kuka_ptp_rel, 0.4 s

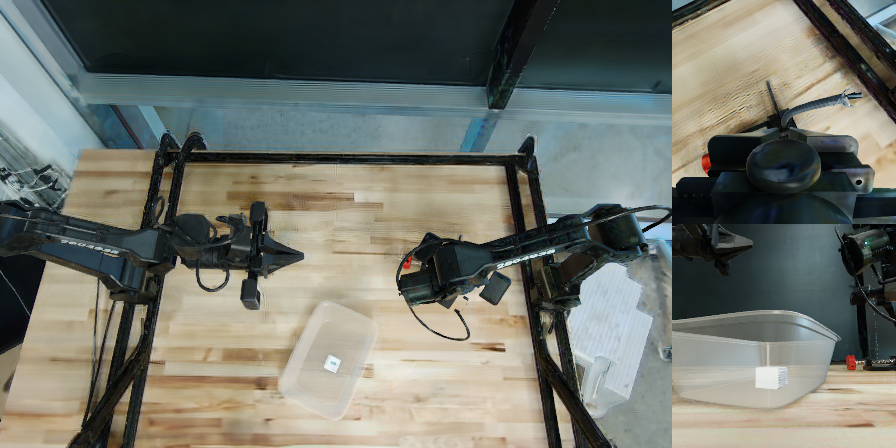R joints 8 94 63 -81 26 -44, 204 -50 112, -27 -48 -84, -85 53 -3, 10. Camera 465 296 1044, 1 -42 -91, -100 -2 0

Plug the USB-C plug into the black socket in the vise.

PTP_REL {A1 -0.45, A2 0.45, A3 -1.61, A4 0.69, A5 1.48, A6 -0.73}
GRIP(0.0)
